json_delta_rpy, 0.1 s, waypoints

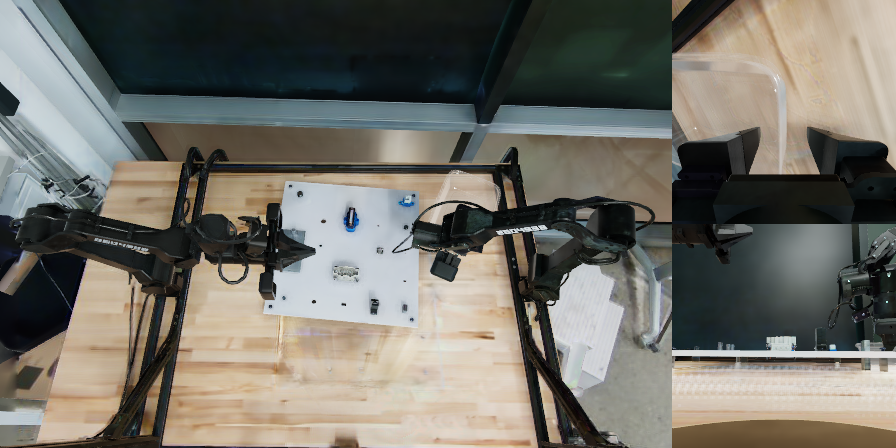R 190 -115 49, -17 -35 -92, 38 84 -39, 47. Camera 483 297 1044, 1 -42 -91, -100 -2 0

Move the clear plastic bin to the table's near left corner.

{"arm": {"position": {"x": -0.4, "y": 0.9, "z": 1.0}, "rotation": {"roll": 0.2, "pitch": -0.2, "yaw": 0.4}, "grip": 0.55}}
